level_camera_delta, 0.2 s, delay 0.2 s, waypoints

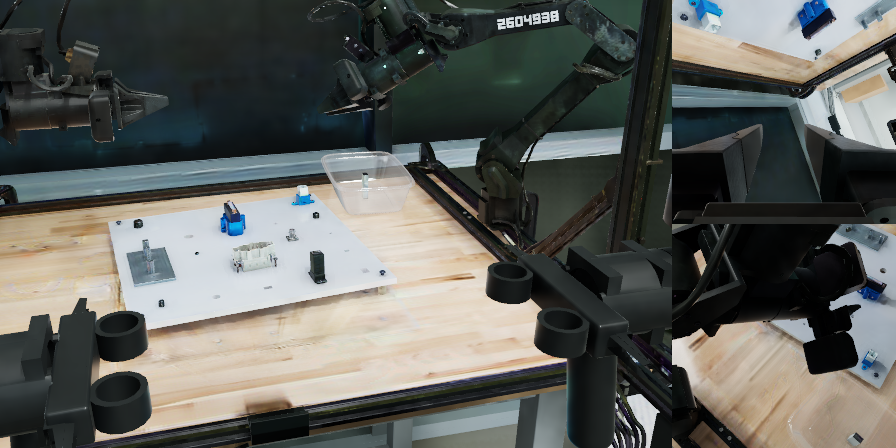R -16 302 1197, -83 55 12, -34 -33 -88, 33. Camera 523, 0 39 92, 100 1 0

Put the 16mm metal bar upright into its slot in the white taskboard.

R520520545488517481499
